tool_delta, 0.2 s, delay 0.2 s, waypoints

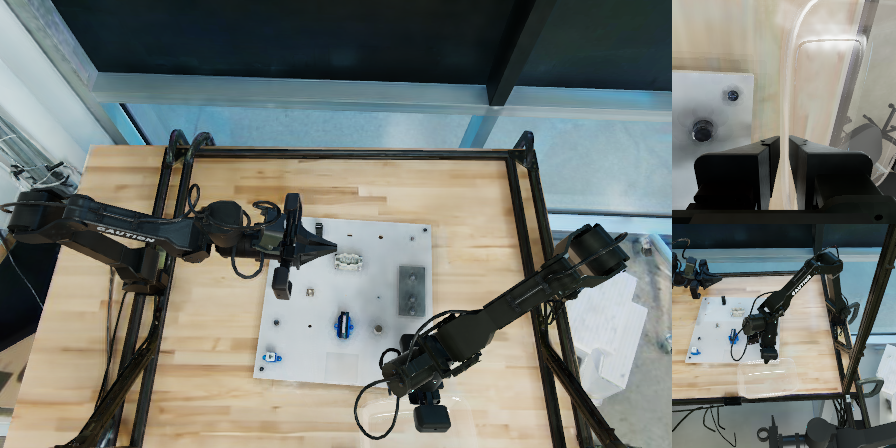R 154 950 56, -15 91 -37, 6 -37 -93, 7. Camera 1017, 0 91 42, 100 0 0

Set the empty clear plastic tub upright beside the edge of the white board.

R501496510500501499493
